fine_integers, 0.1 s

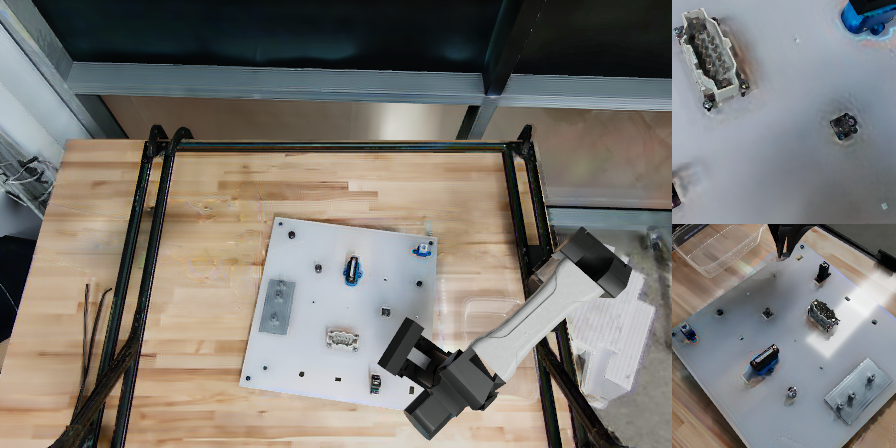R 302 172 92, 41 -45 -79, -54 -82 19, 13. Camera 460 315 1040, 0 -41 -91, -100 -1 0
30237,17235,9181,25902,-6955,7671,1334

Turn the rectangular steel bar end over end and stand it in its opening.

29992,18361,9573,25561,-4144,9486,0
